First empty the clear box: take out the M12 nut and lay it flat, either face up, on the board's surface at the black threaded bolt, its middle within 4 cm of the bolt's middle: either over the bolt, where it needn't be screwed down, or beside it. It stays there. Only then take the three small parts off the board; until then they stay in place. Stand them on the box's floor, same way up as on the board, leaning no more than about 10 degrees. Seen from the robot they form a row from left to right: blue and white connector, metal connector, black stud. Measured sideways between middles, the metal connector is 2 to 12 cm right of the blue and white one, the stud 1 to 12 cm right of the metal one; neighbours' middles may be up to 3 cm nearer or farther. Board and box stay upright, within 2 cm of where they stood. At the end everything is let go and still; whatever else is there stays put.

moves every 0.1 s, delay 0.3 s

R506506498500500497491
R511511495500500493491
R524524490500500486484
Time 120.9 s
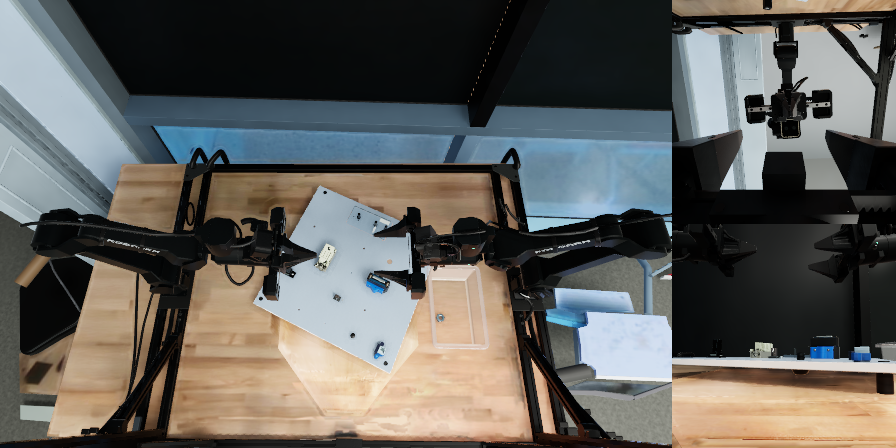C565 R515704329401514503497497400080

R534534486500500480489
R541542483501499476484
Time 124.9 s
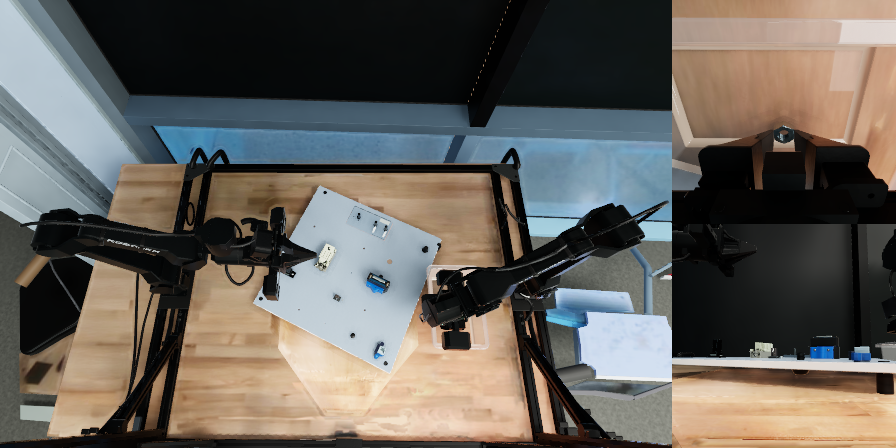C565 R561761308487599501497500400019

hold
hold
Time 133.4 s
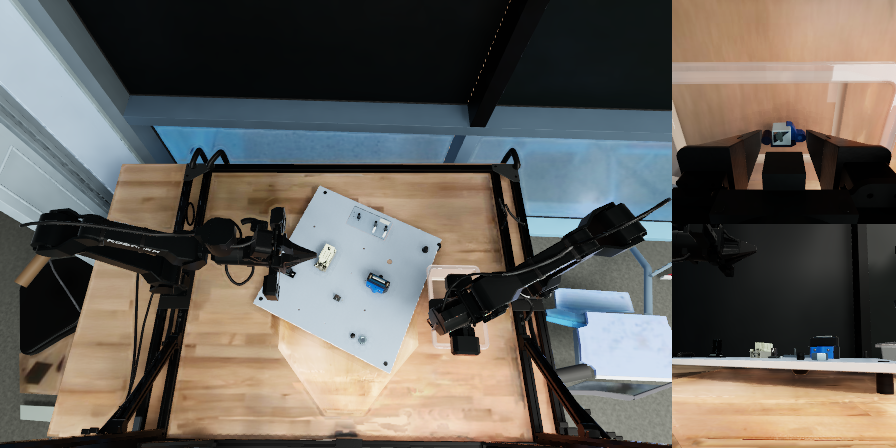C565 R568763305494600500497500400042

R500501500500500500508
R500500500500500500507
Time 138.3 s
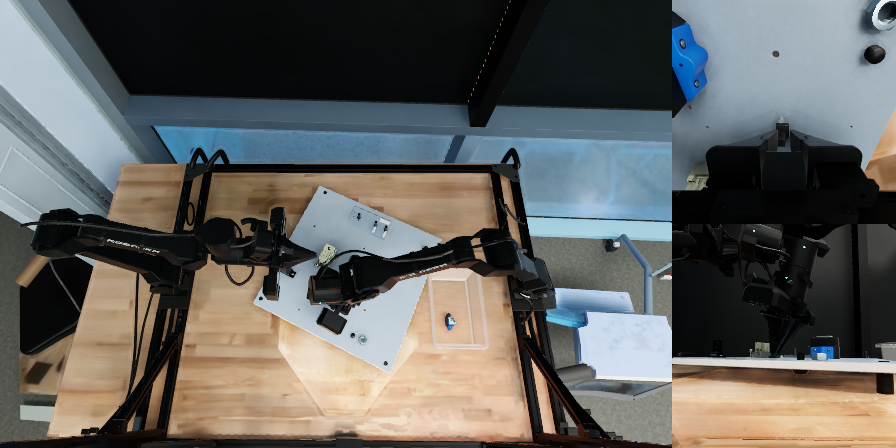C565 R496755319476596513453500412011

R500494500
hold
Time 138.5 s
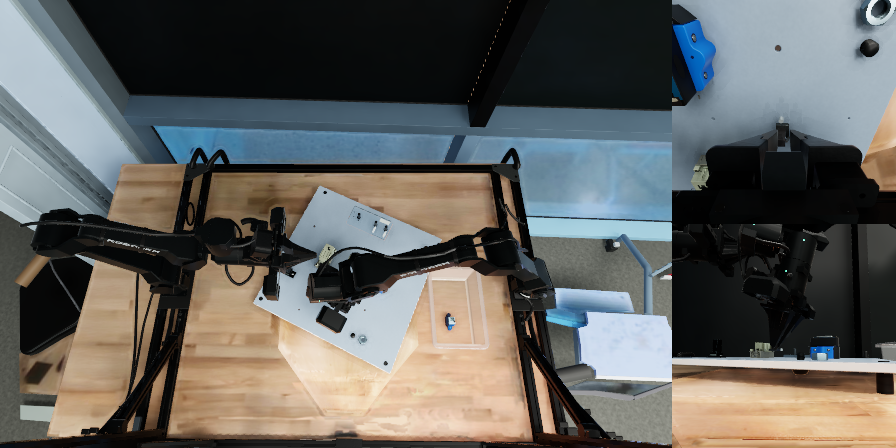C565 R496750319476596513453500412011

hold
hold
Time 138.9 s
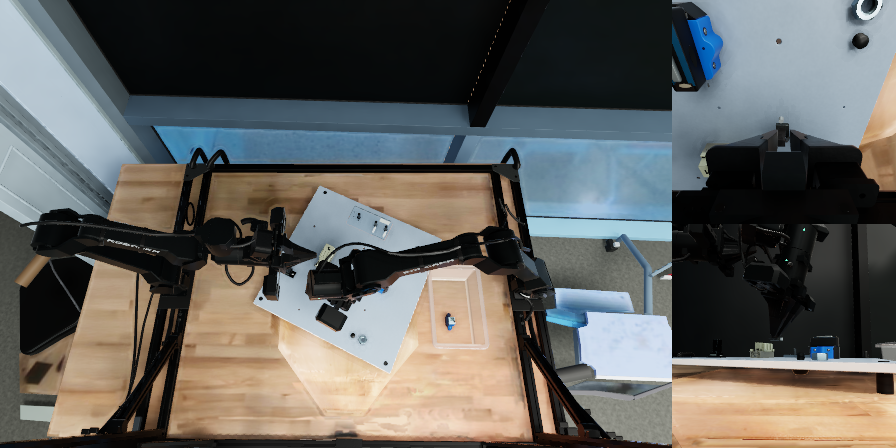C565 R496748319476596513453500412011

R511485500500496500490
R528482499500493500490
R542485499500491500490
R558495499500489499490
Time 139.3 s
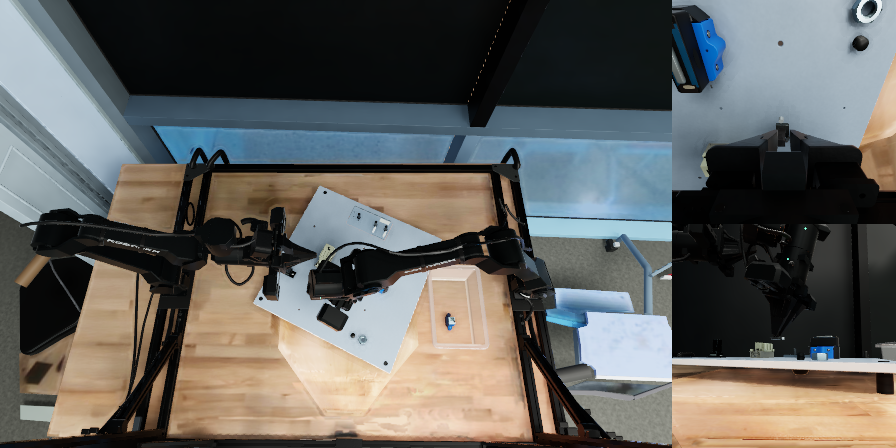C565 R498746319476596512455500411011

R565501499501488500490
R570503498501487500490
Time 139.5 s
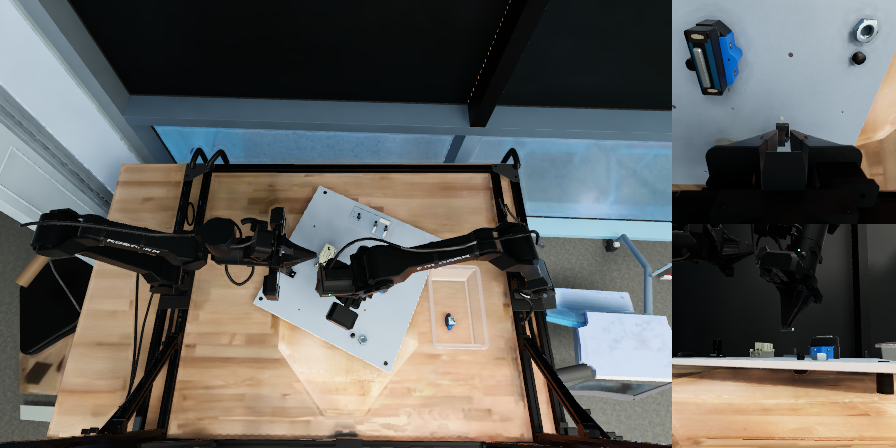C565 R506742318476596511460500408011

R570503498500487500490
R569503499500487500490
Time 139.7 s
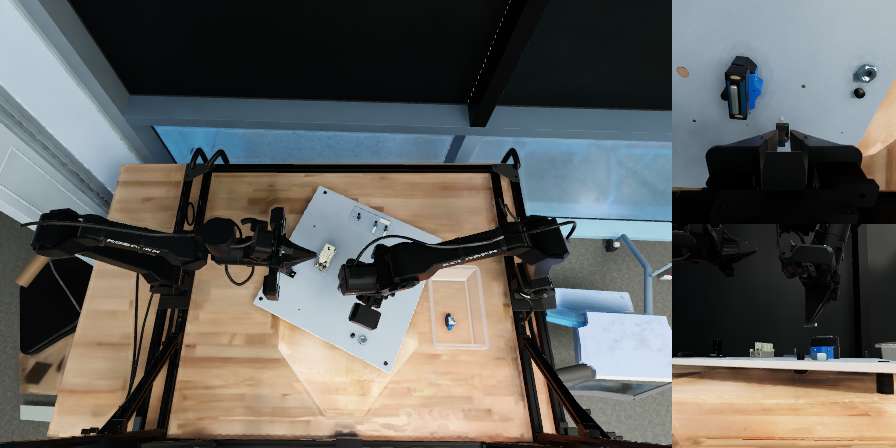C565 R519742318475596509468500405011

R569503499500487500490
R564508499500488500490
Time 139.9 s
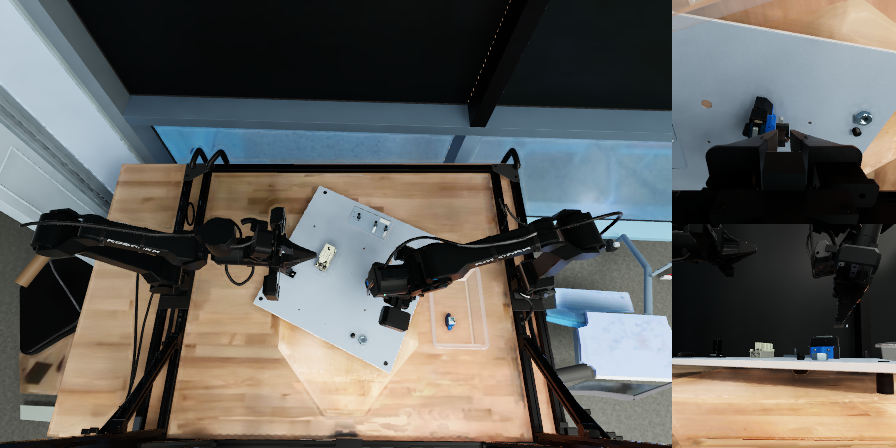C565 R534742317474596507477501403011

R560512499500490500490
R542528499500493500490
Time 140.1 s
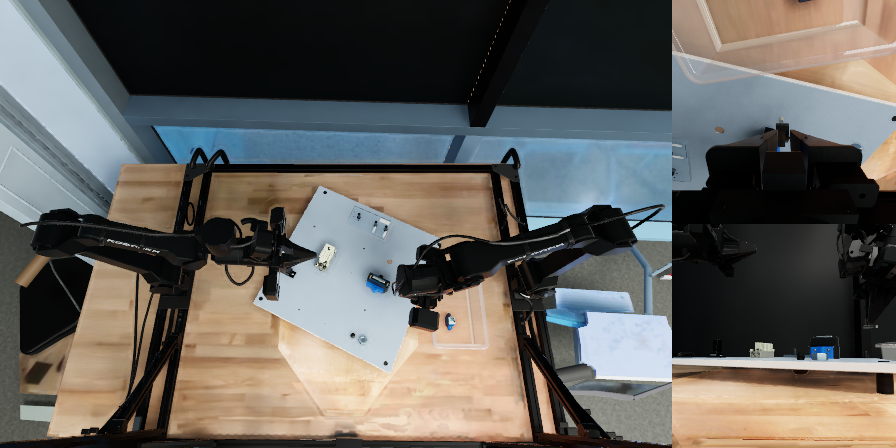C565 R547742316474596504485500401011

R526540499500496500490
R510539499
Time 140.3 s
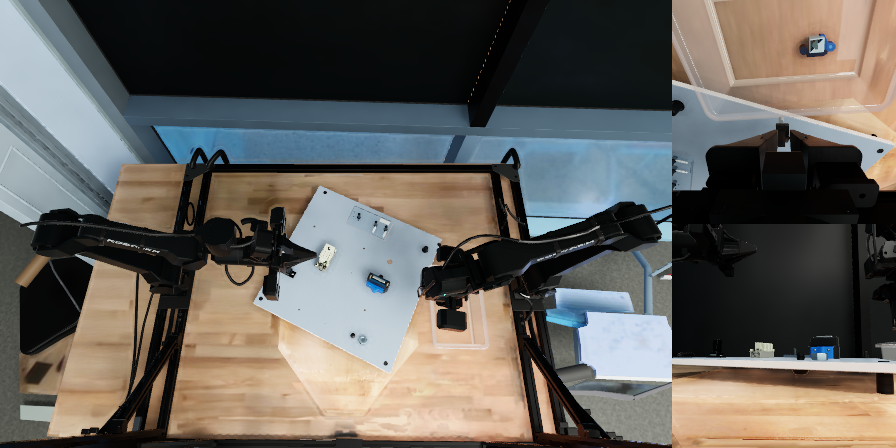C565 R560744316474596502493500400011

R503533499
R499522500
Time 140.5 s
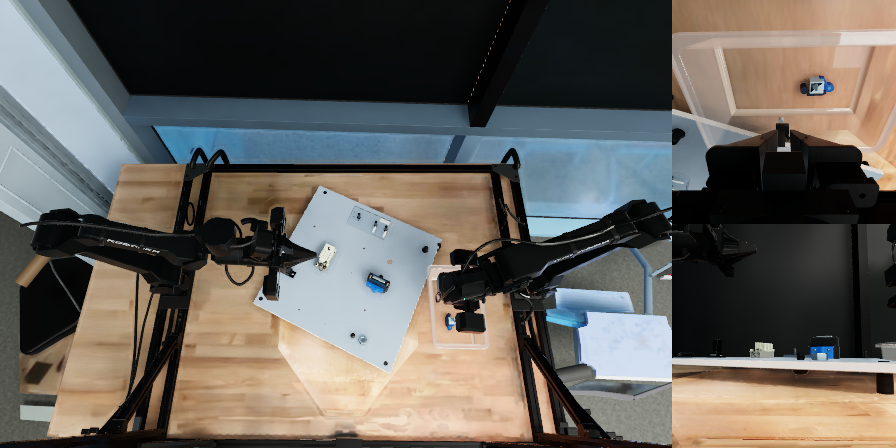C565 R566752316474597501496500400011

R499515500500499501490
R499509500
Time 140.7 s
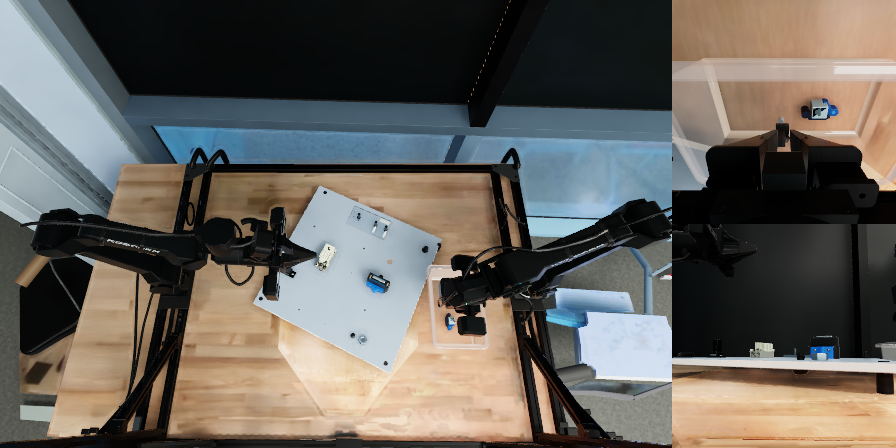C565 R567759315474596501497500400011

R500507500
R500503500500500500514
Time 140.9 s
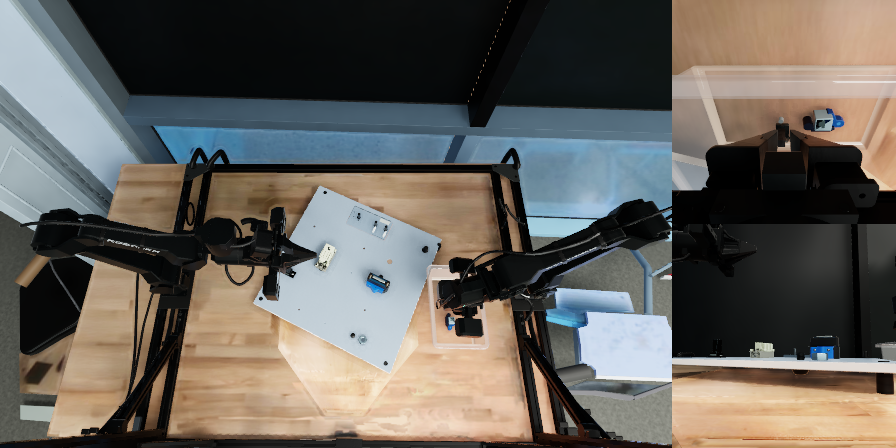C565 R567762315473596501497500400011

R499500500500500500510
R499500500500500500508
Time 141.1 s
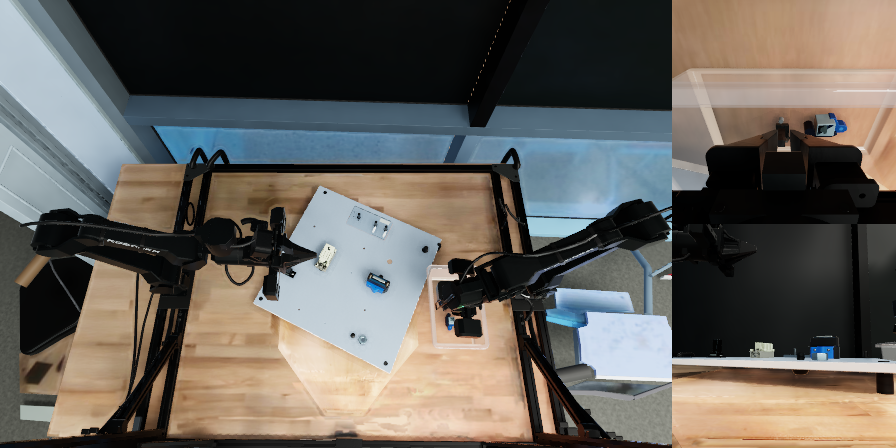C565 R567763315473596501497500400011

hold
hold
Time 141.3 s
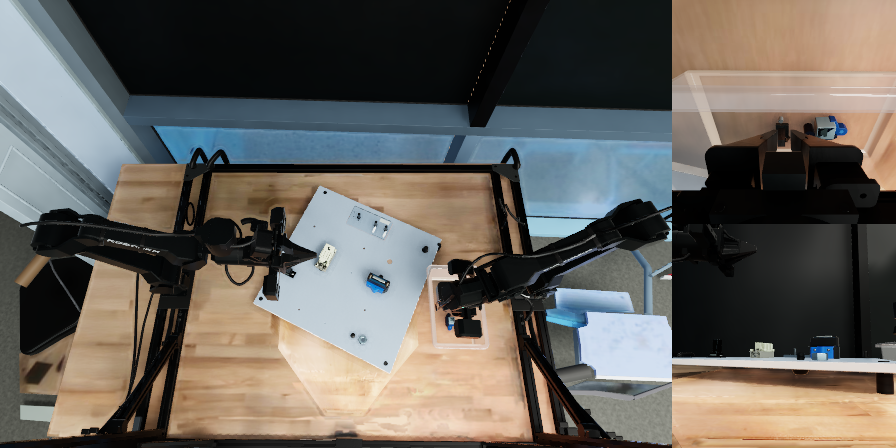C565 R567764315473596501497500400020

hold
hold
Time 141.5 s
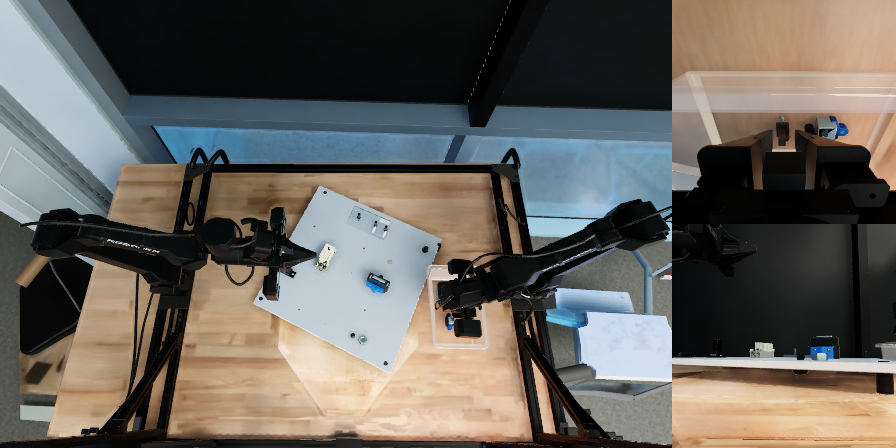C565 R567764315473596501497500400020

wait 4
R501490500
R501480500
R499463504
R498452508
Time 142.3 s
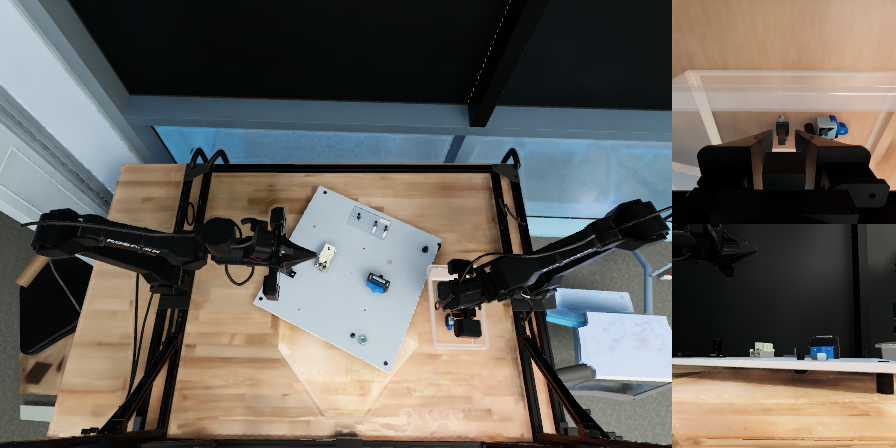C565 R567763315473596501497500400020

R491460524500500501508
R486475538501500501508
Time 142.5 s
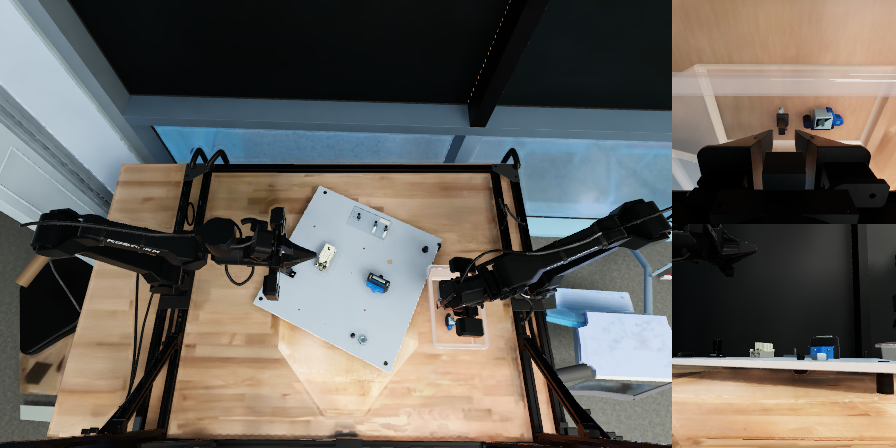C565 R567758315473596501497500400020

R480494555501500500509
R477504563501499500505
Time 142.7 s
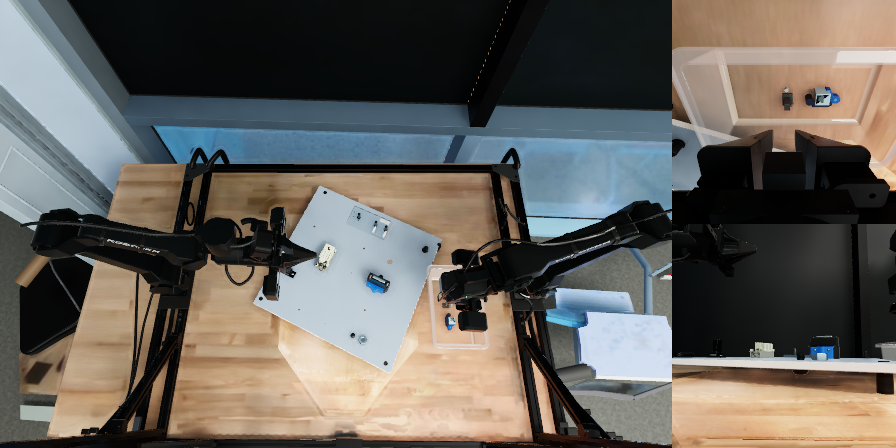C565 R565747319473596501496500400022

R479508558501499500507
R482507549501499501505
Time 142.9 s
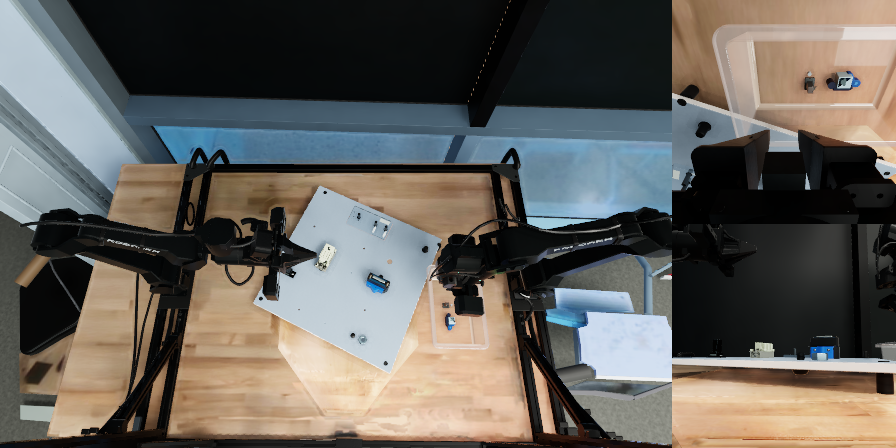C565 R562745330474596501496500400028

R490509529
R495511514
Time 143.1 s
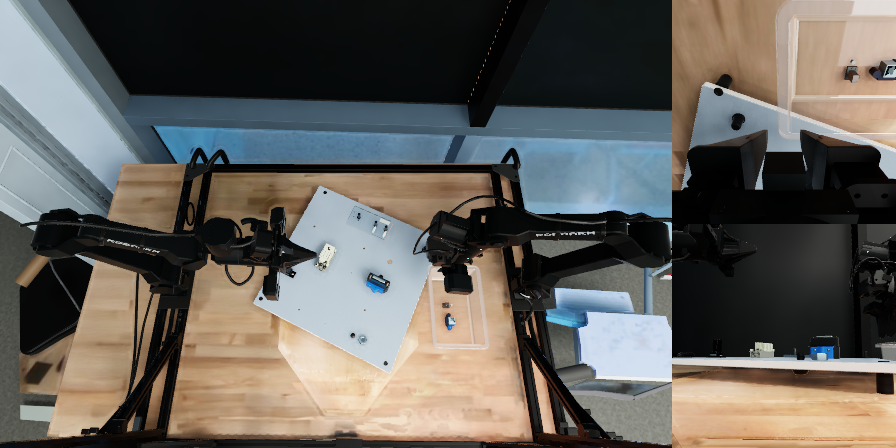C565 R559747340474596501498500400031

R499508503
R500503501
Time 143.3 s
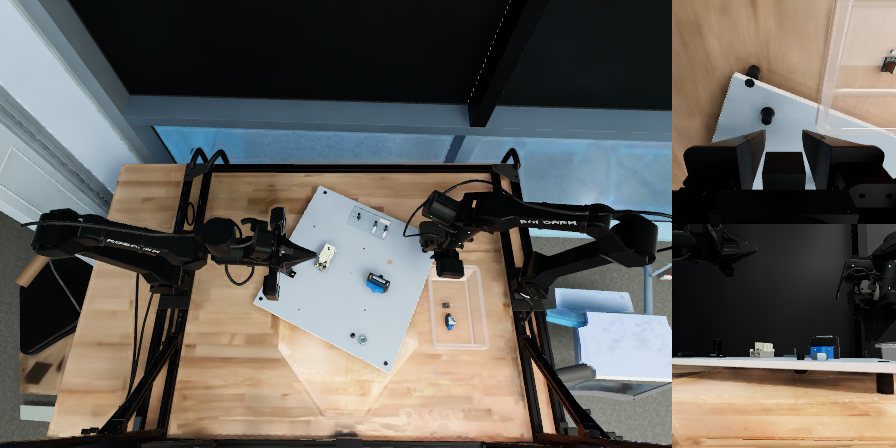C565 R556748348473596501498500400035

hold
hold
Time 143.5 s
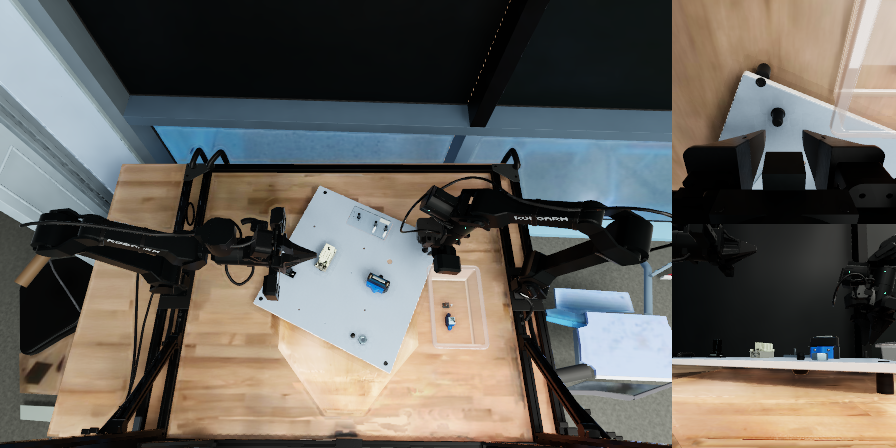C565 R555751350473596501498500400035

hold
R500502500500500495500
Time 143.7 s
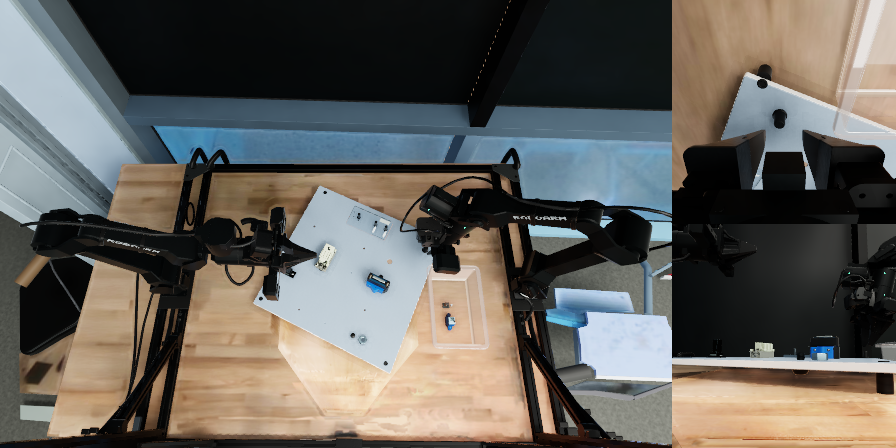C565 R555751350473596501498500400035

R500504501500500490500
R499507503500501486500
R499509504501501485500
R499511503501501490500
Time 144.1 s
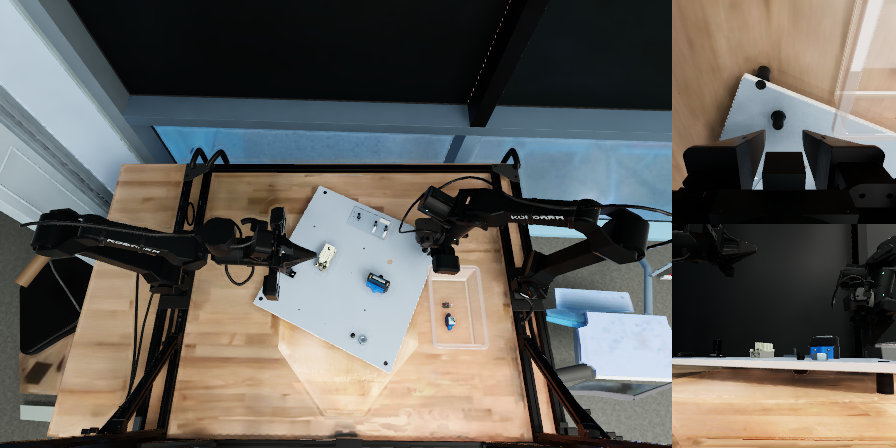C565 R555751350477597500498500400035

R499512502500500495500
R499510501
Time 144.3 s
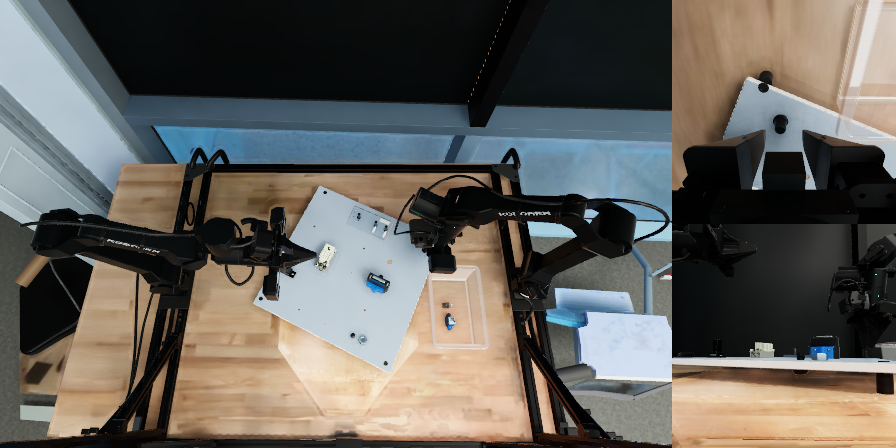C565 R555754351490599500498500400035

R499506501
R500503500500500500465
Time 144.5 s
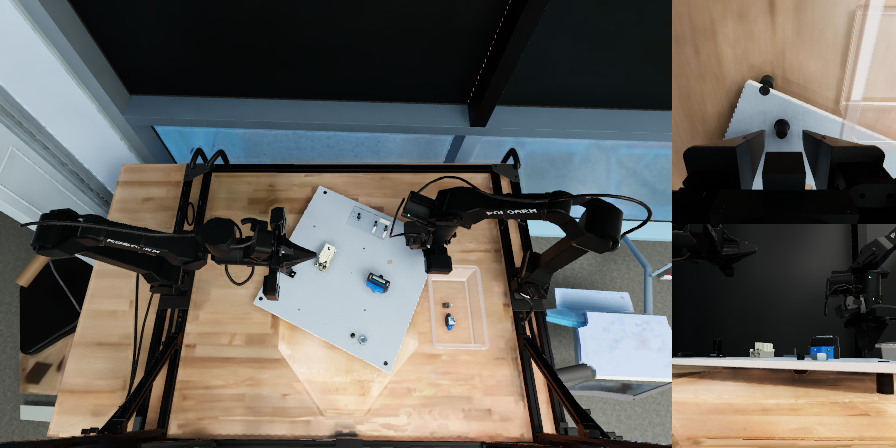C565 R555755351493600501498500400035

R500501500500500500465
R500500500500500500477
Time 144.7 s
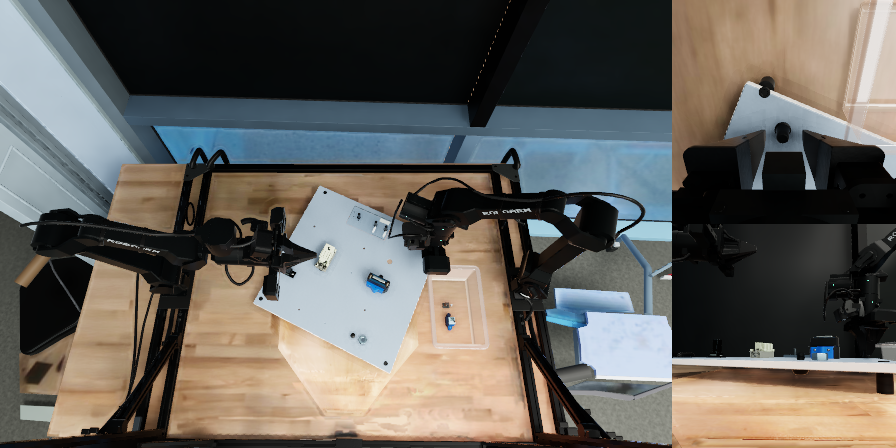C565 R555757351494600500498500400035

R500501500500500500486
R500500500500500500486
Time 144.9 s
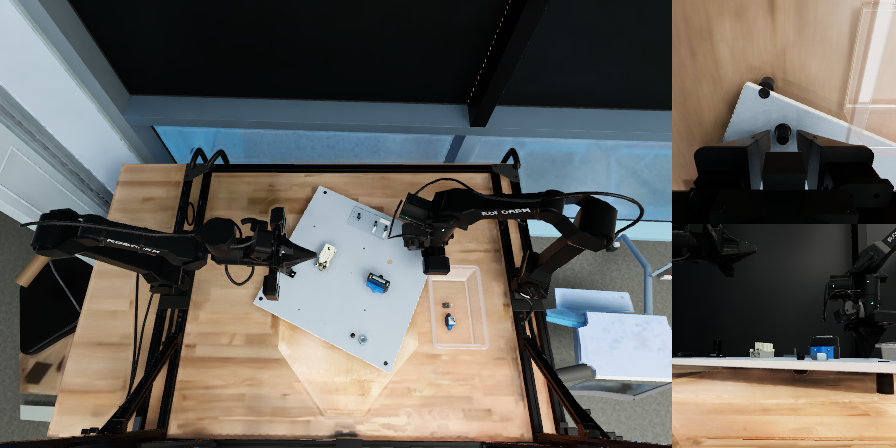C565 R555757351494600500498500400015

R501500500500500500486
R500494500
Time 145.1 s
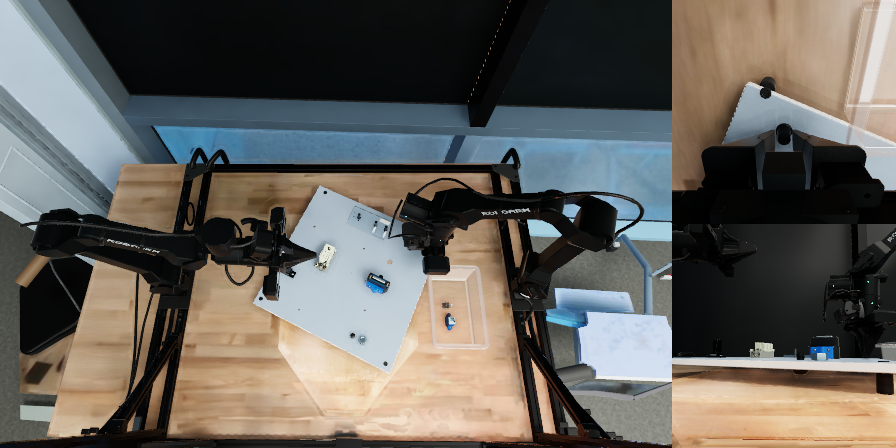C565 R555757351494600500498500400015

R501489500
R500480501
R499473500
R499482500
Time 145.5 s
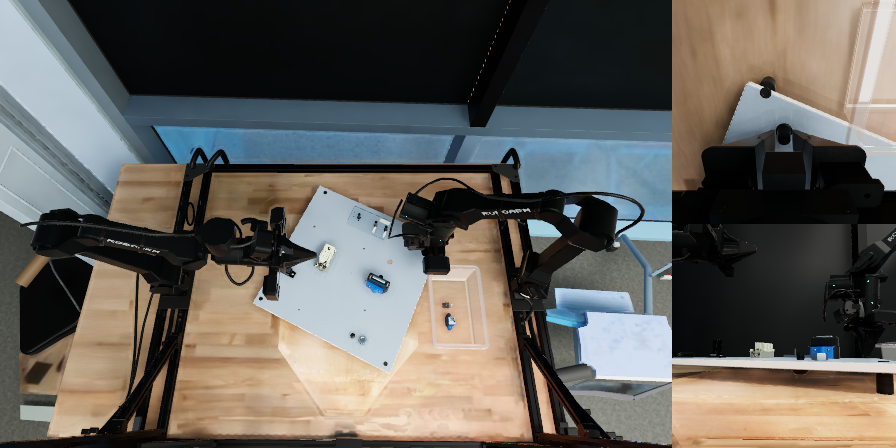C565 R555756351494600500498500400015

R500494500
hold
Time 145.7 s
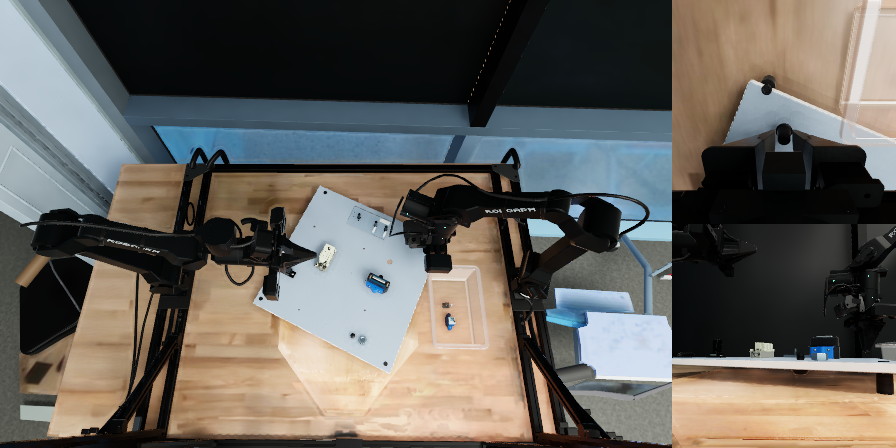C565 R555751351494600500498500400015

hold
hold
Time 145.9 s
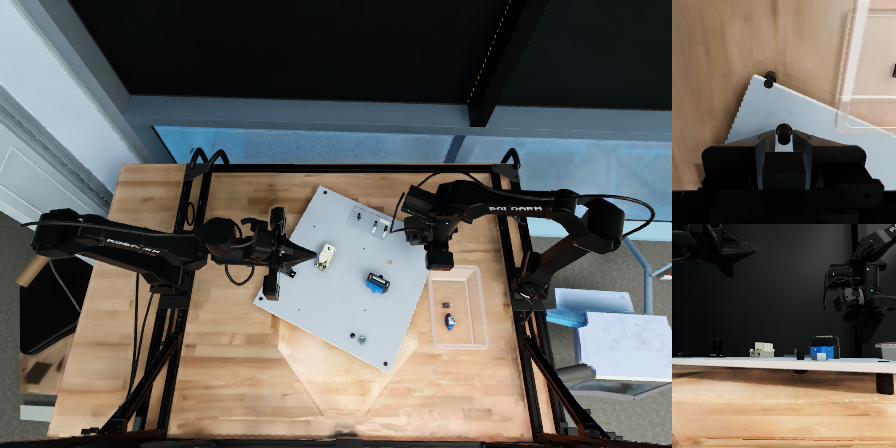C565 R555749351494600500498500400015

hold
R503498493
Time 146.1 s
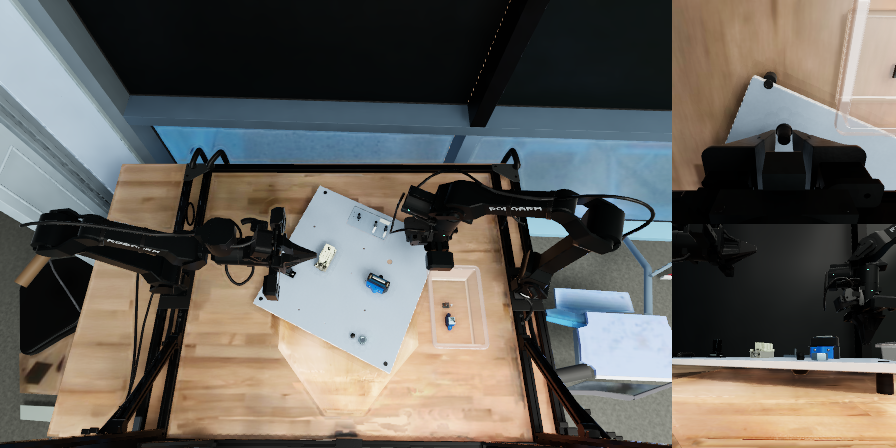C565 R555749351494600500498500400015

R507496486
R514492471
R520489460
R524489452499501500490
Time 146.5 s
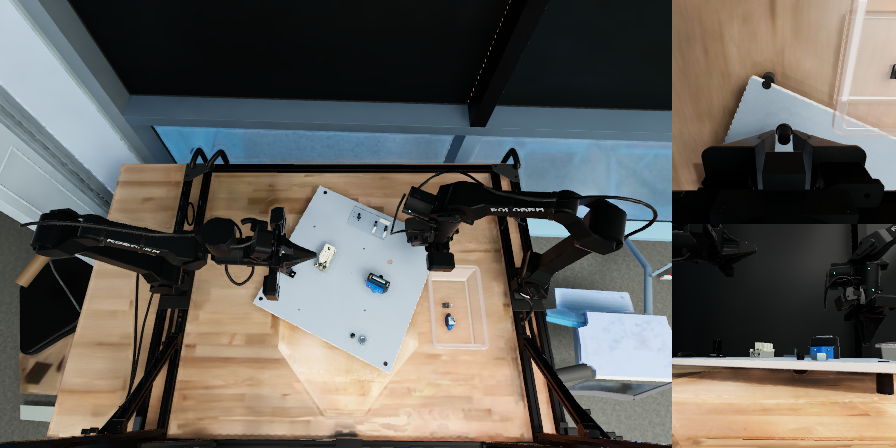C565 R556748349494600500498500400015

R526491451
R520505461
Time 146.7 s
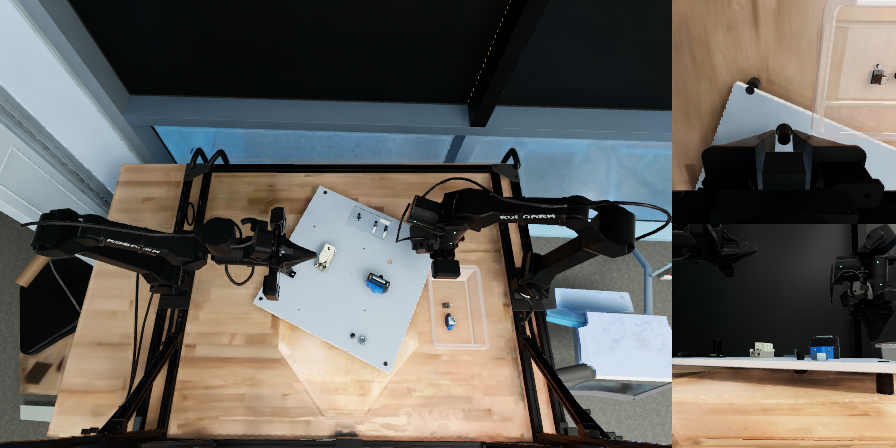C565 R560746341494600501498501400015

R514518471499500499490
R507533485
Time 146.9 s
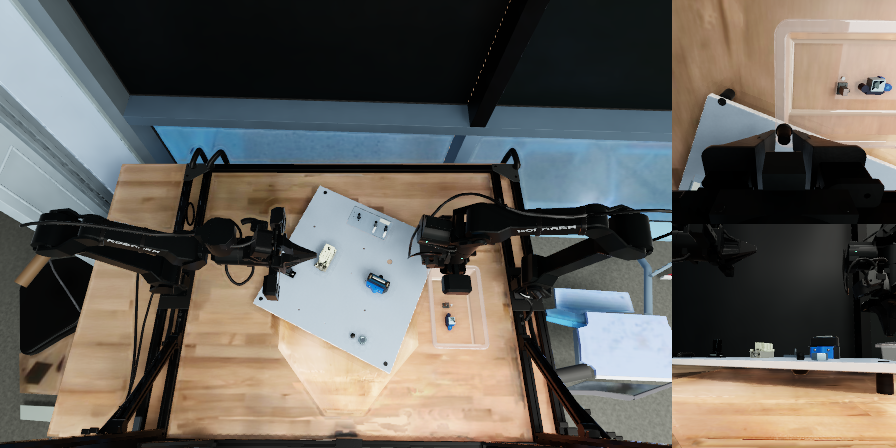C565 R564744331493600500498500400015

R502540493
R500535498
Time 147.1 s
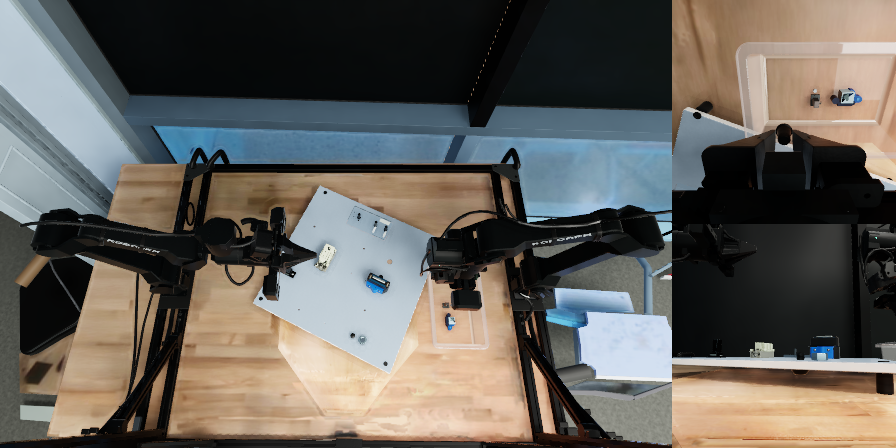C565 R567747325494600501497500400015

R500526499
R499517500
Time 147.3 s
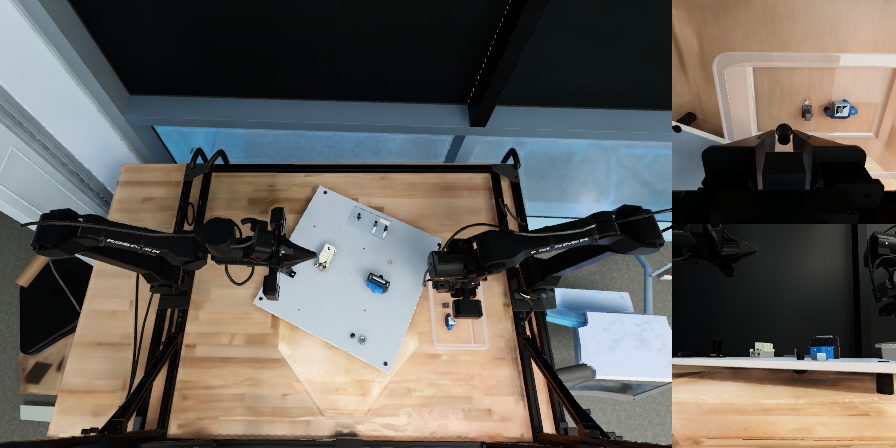C565 R568753323494600500497500400015

R500513500
R500508500
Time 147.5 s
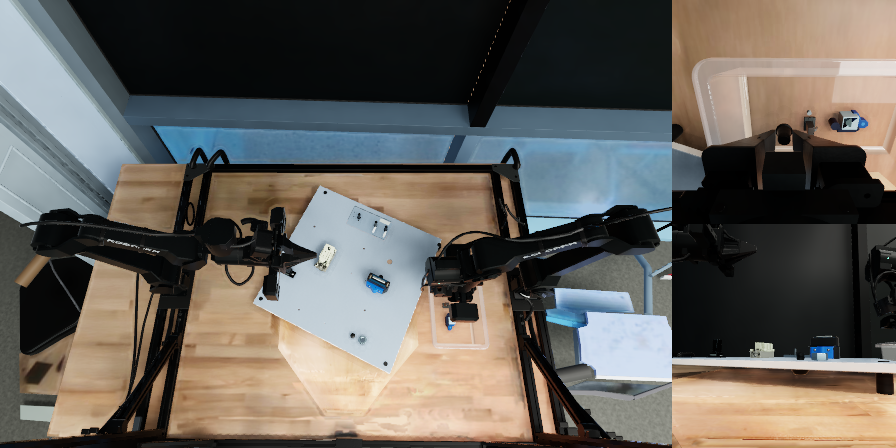C565 R568760323494600500498500400015

R500506500
R500503500500500500514
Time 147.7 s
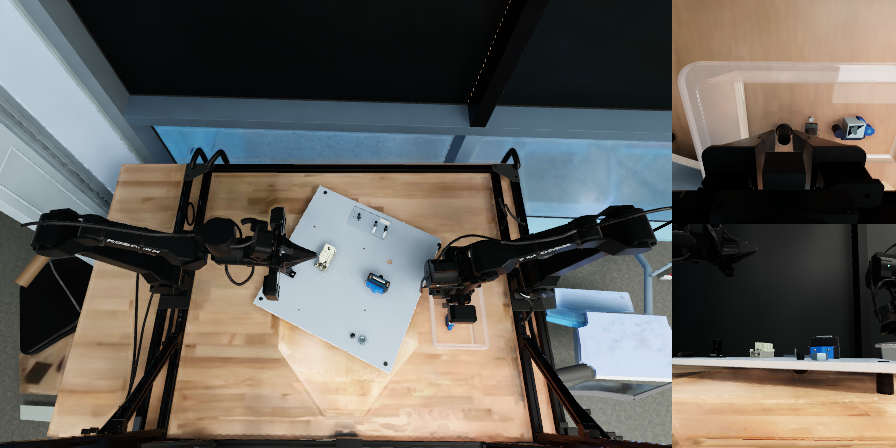C565 R568763323494600500498500400015

R500501500500500500510
R500500500500500500508
